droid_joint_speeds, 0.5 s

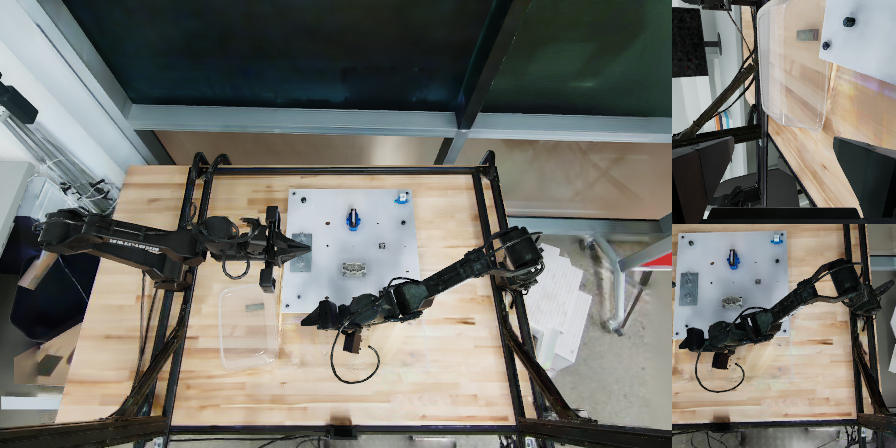R joints 18 115 64 27 10 -86, 531 138 115, 91 11 -41, -41 -5 -91, 80. Camera 477 301 1030, 0 -43 -90, -100 0 0

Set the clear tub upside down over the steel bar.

done
